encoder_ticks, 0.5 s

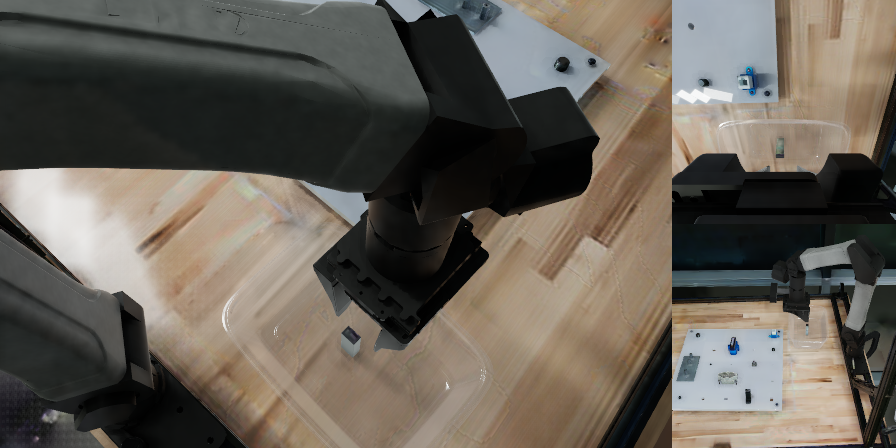R joints -33 87 61 -63 0 -29, 170 -136 93, 2 -1 -100, -7 -100 1, 41. Camera 58 -207 535, 34 30 -89, 65 -76 0
1669,3033,2739,1330,2044,1713,41

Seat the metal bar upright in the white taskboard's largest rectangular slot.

1673,3036,2727,1330,2049,1717,42
